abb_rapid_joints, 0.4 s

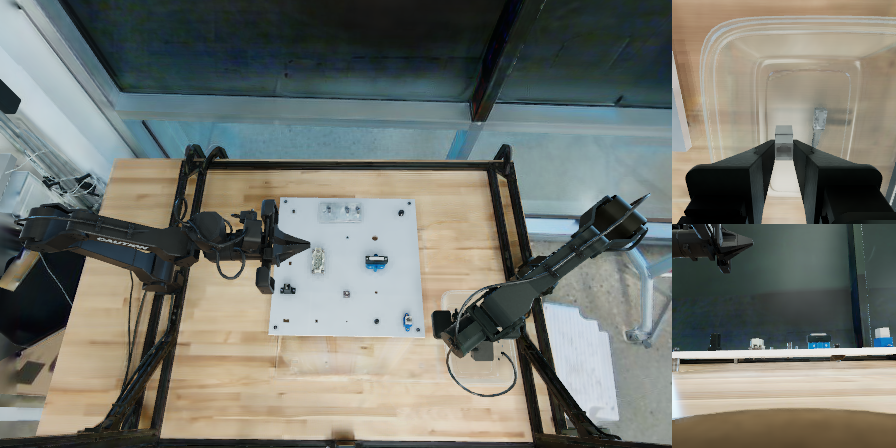R joints 36 80 44 -53 0 -55, 170 119 48, 0 0 -100, -100 -1 0, 15. Camera 474 304 1031, 1 -43 -91, -100 -1 0
MoveAbsJ [35.7,80.2,43.6,-53.0,0.4,-55.1], vmax, fine, tool0;
g_MoveTo 15.0;

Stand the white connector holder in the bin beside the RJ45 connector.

MoveAbsJ [35.6,81.4,41.7,-50.0,0.2,-55.3], vmax, fine, tool0;
g_MoveTo 0.0;
